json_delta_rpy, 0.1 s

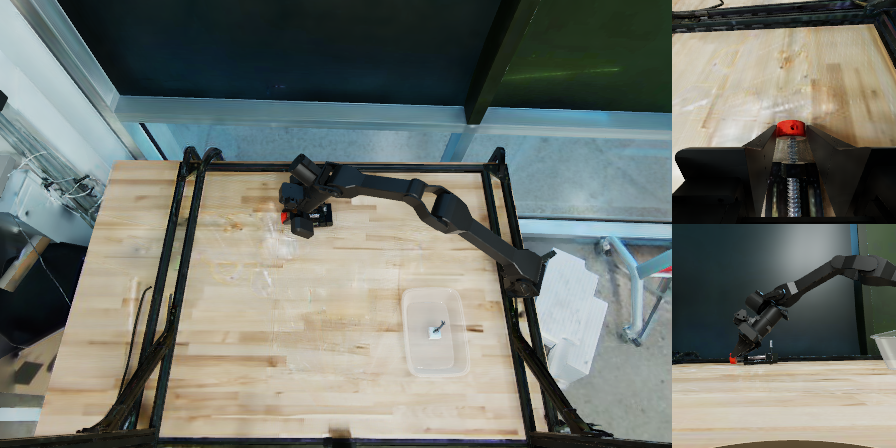R 617 -191 31, 66 13 -74, 9 -99 -9, 33. Camera 476 306 1034, 0 -43 -90, -100 -1 0

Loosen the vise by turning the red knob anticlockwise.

{"arm": {"position": {"x": 0.5, "y": 0.5, "z": 0.1}, "rotation": {"roll": -1.1, "pitch": -0.1, "yaw": 0.0}, "grip": 0.51}}
